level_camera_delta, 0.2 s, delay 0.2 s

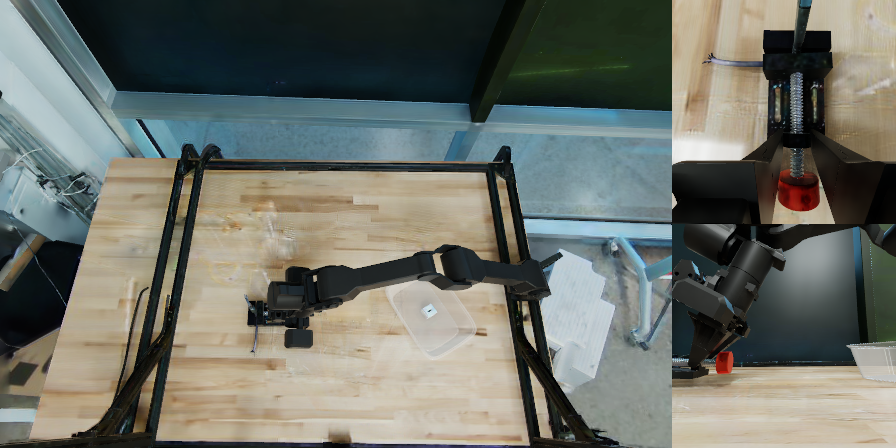R -115 1002 226, -46 89 -1, -4 -1 100, 20. Camera 1038, 0 91 42, 100 0 0

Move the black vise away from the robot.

R501509500500500500480
